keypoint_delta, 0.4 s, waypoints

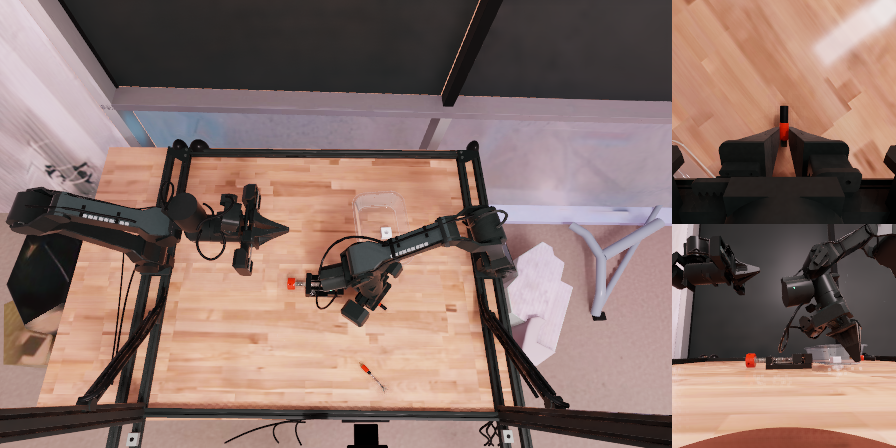R 148 989 221, 26 94 -20, -61 0 -80, 9. Camera 1017, 4 91 41, 100 -4 0

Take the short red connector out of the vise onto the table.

R501512499492500493504500508
